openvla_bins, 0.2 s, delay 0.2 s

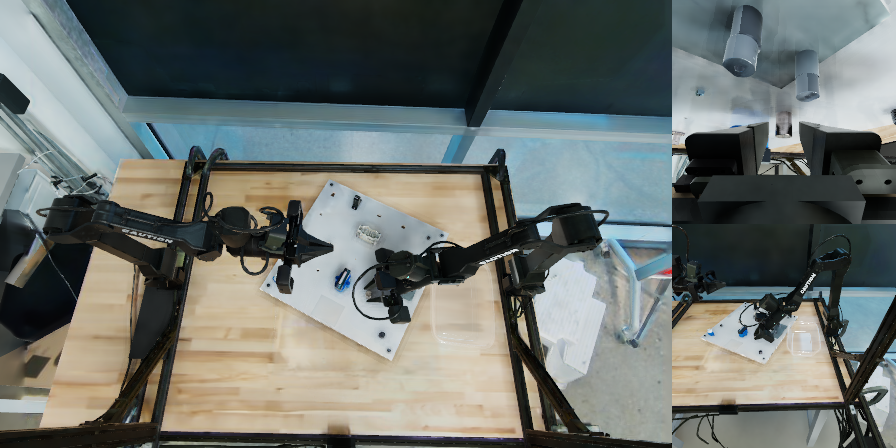R 87 180 997, -72 39 57, 16 90 -41, 29. Camera 1023, 0 -43 -90

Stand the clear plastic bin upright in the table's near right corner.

137 119 114 132 130 98 95
